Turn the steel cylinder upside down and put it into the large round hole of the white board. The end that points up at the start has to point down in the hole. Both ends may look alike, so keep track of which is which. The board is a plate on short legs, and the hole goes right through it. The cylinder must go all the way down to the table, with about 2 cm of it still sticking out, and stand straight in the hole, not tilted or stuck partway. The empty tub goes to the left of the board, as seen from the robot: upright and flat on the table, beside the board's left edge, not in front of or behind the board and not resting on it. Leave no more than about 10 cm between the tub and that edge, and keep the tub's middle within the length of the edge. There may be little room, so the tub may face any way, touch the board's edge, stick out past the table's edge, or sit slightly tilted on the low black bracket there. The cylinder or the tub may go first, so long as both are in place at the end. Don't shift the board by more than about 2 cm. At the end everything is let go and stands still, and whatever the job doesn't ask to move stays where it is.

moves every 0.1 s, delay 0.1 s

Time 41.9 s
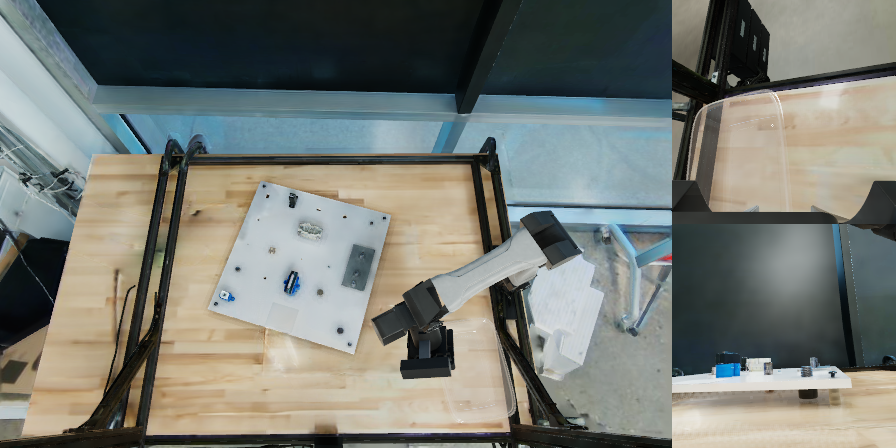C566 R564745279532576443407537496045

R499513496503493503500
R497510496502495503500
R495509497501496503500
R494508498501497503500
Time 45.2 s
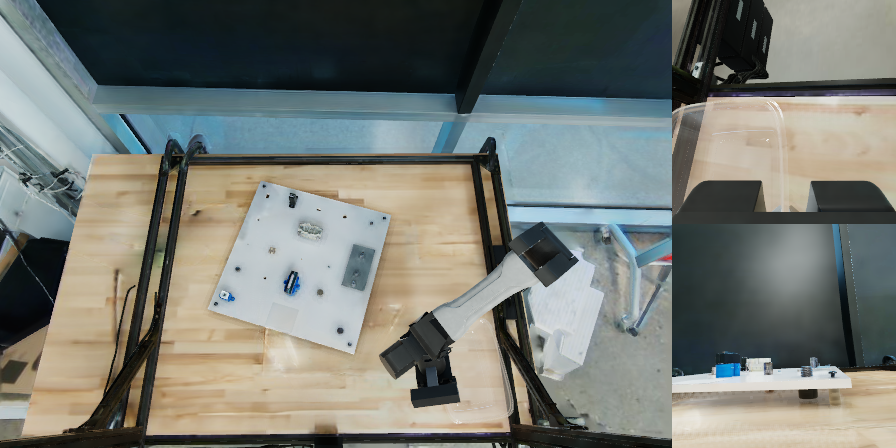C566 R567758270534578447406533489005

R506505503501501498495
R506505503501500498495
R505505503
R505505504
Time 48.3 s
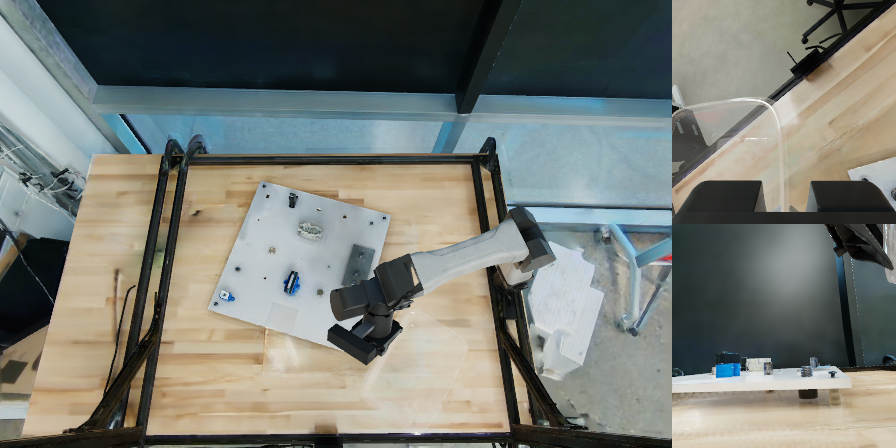C566 R529732280492579439425535556005

R449488509499531502495
R449489510499531502495
R448489509499531502495
R448490509499531502495
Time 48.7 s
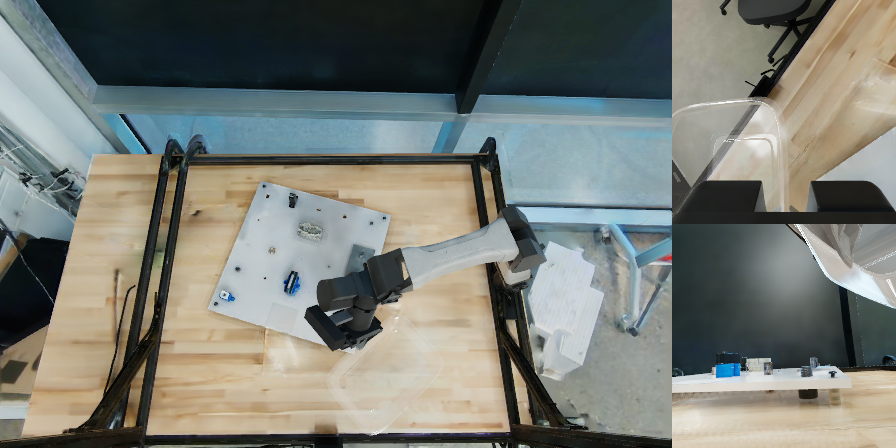C566 R516732283475580445443534575005

R447490508499531502495
R447490508499532503495
R446491508499532503495
R447491509499532503495
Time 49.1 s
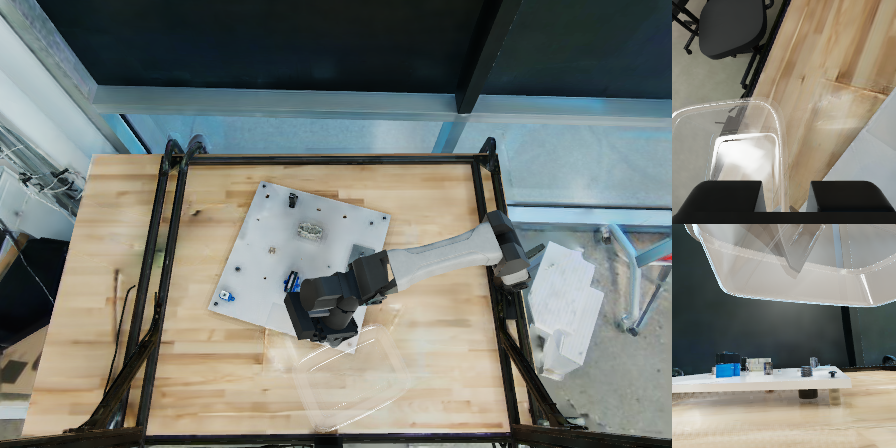C566 R503733284461580455466533588005

R446492508498532503495
R447493508498532503495
R449498508499532502495
R451502507499532502495
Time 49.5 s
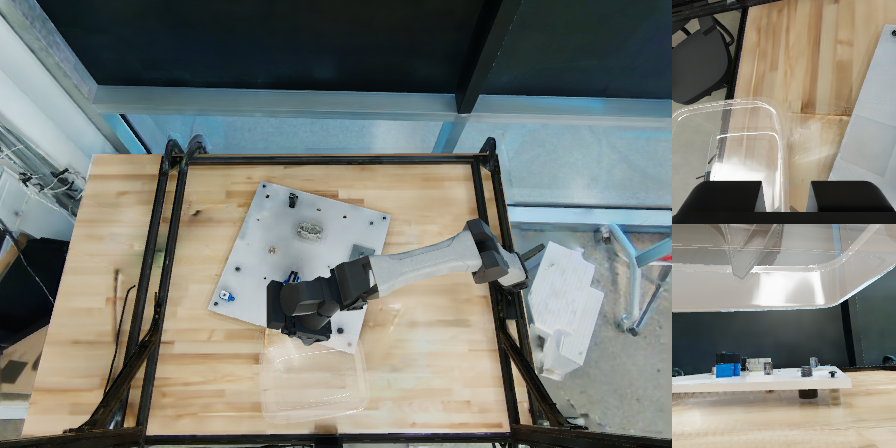C566 R487734285449580468492532594005

R462515508499529501495
R474527508499525500495
R484526505499518499495
R488529502499513501495
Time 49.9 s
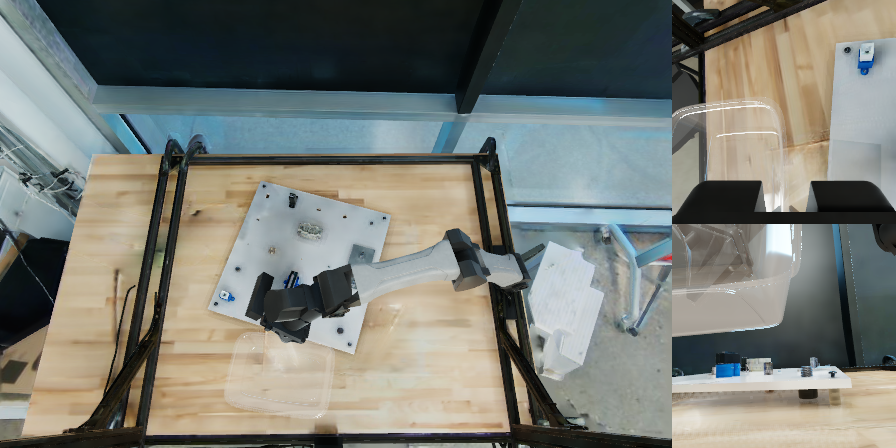C566 R476740288442580483517532593005

R491529500499509502495
R494527500499507502495
R493518499498505503495
R489508498498504506495
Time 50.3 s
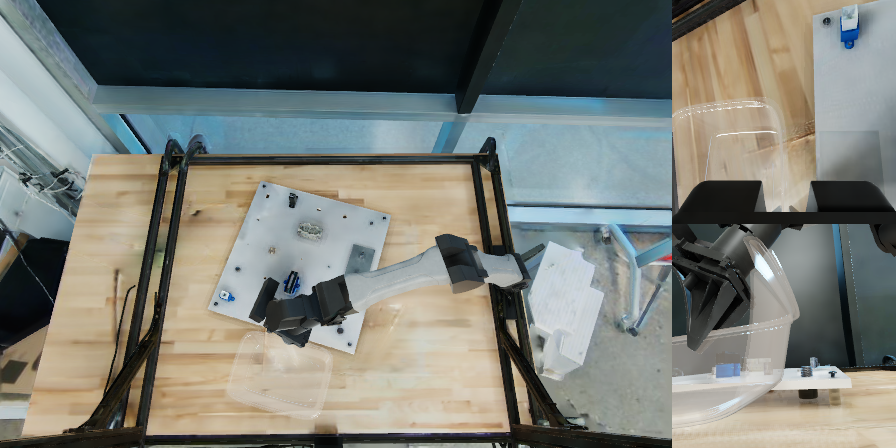C566 R477753289444582489526530592005

R489506498498503506495
R491506498498502504495
R492503498498502504495
R493503498498501503495
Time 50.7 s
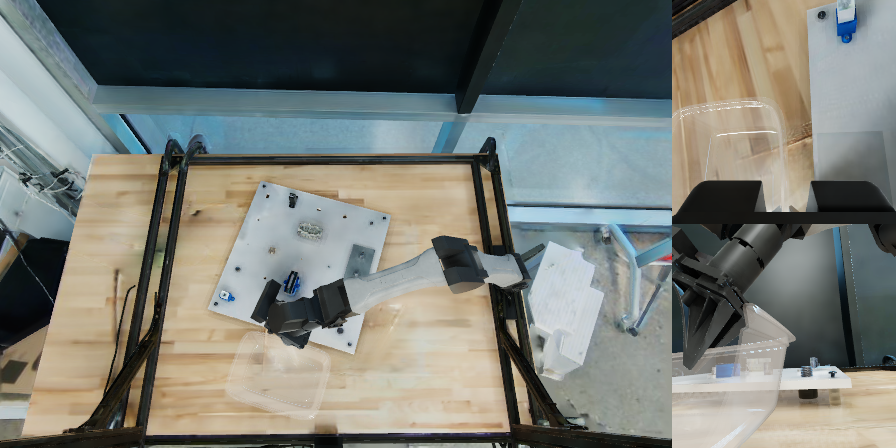C566 R475756289441580490528531591005

R495506499
R497507499
R497509499
R498508500
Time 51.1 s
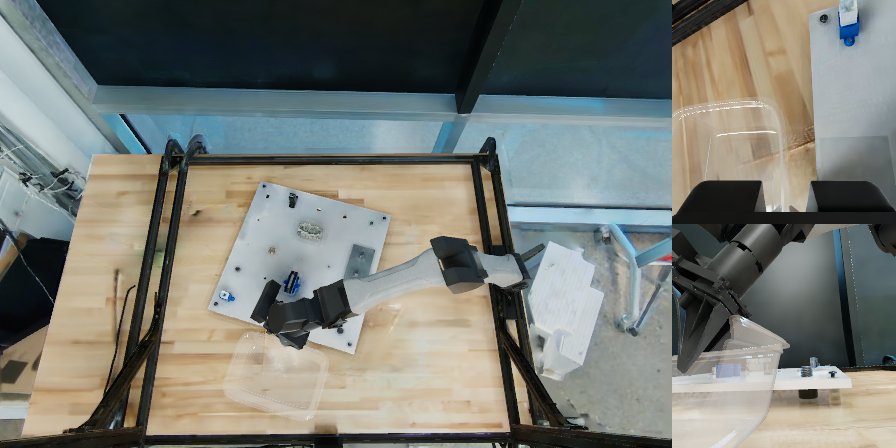C566 R474757288439579490527533590005

R500507500
R501507500
R501507501
R502507501
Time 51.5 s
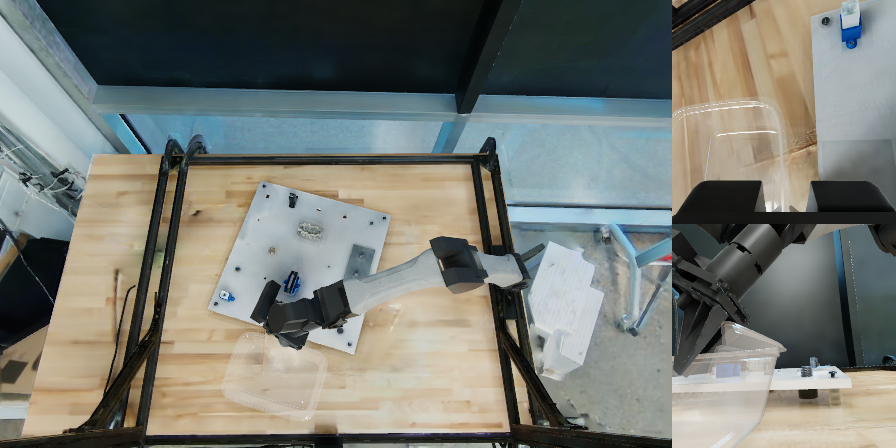C566 R473758288438578489527534590005

R502507500
R502507501
R502507501
R502507501
R503506501
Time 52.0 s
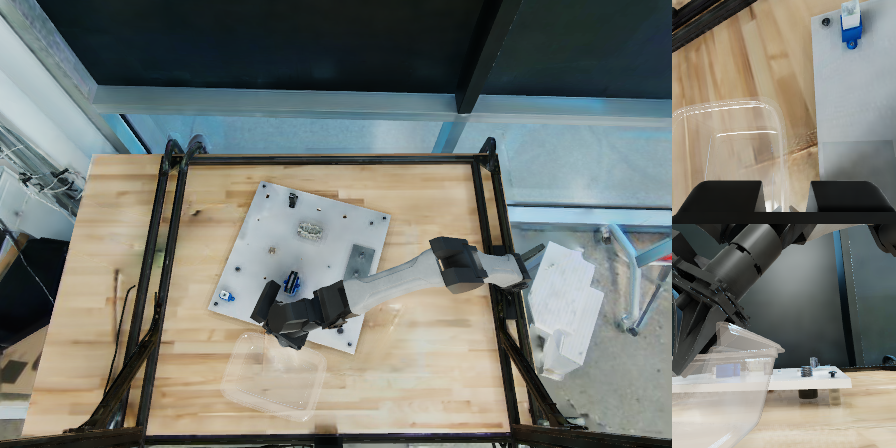C566 R473758288438578489527534590005

R503506501
R503506502
R503506502
R503506502501500498529
R503506502501500498529
R503505502501500498525
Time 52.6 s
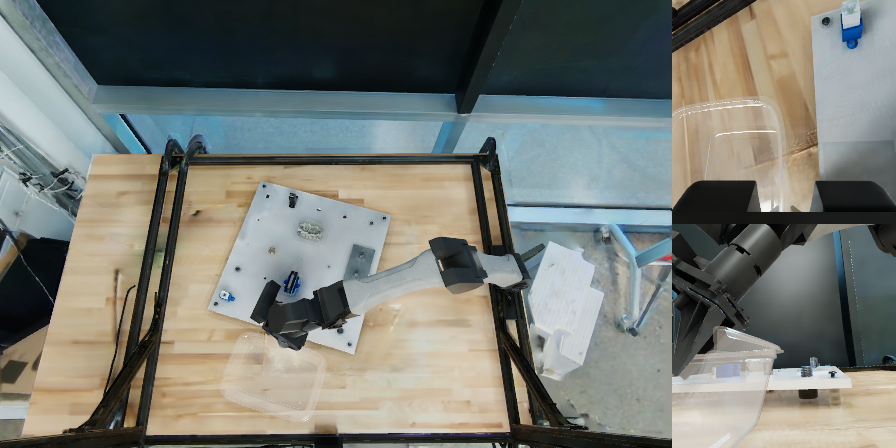C566 R473759288439578490528534590019

R501494501
R497485499499500503500
R497485499499500503500
R497485499500500503500
R508472502500500503500
R519459504500500503500
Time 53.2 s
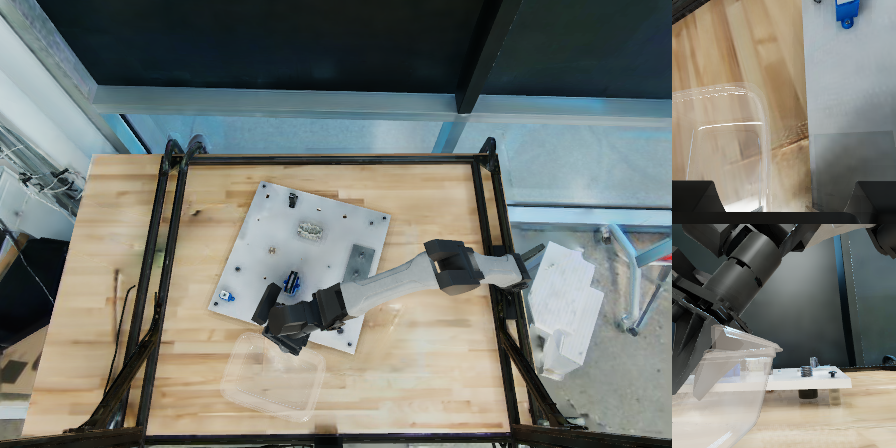C566 R475763289442581491529532590034

R529447505499500503500
R531440506499500504500
R519454504500500504500
R508473501500500504500
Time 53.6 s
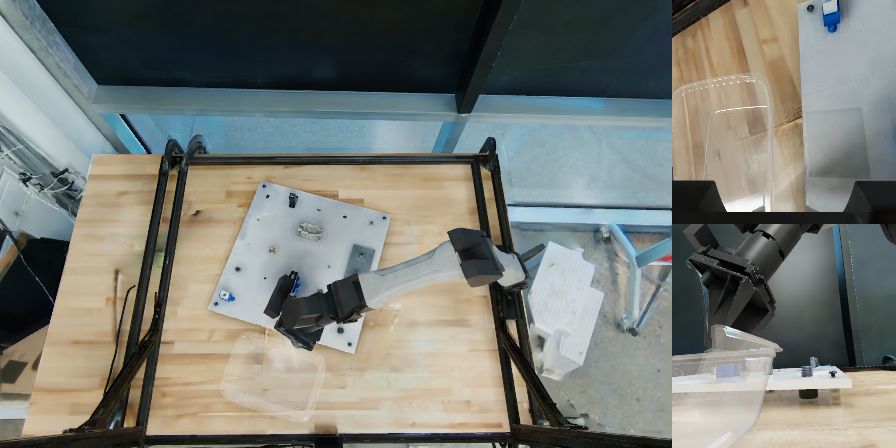C566 R484750290441580490528532590034

R501491499
hold
hold
R500499498
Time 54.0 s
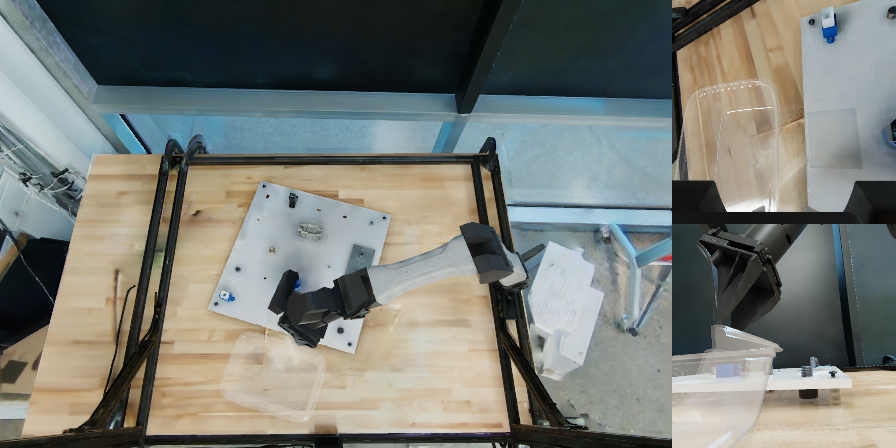C566 R485746291440579489528533590034

R499498498
R499498498
R498495498
R497495499
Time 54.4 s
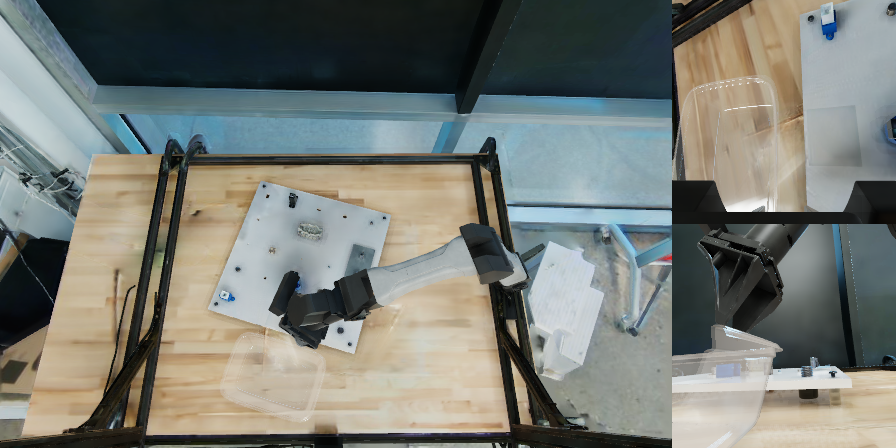C566 R485747290441580490528532590034

R497496500
R497496500
R497496499
R498496500
R498497500
R499497500
